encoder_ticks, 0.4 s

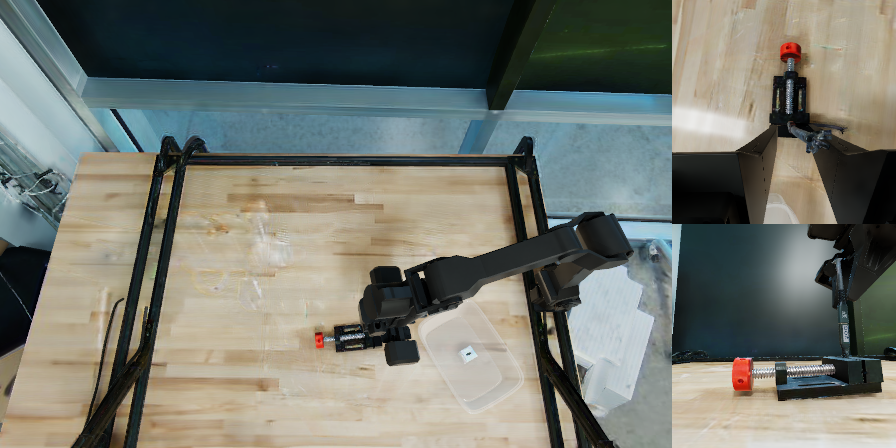R joints 13 99 74 -42 1 4, 391 88 110, 38 7 -92, 16 -99 -1, 28. Camera 469 306 1045, 1 -43 -90, -100 -2 0
2196,3171,2885,1573,2060,2088,28

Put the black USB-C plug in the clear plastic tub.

2201,3183,2883,1585,2064,2094,0
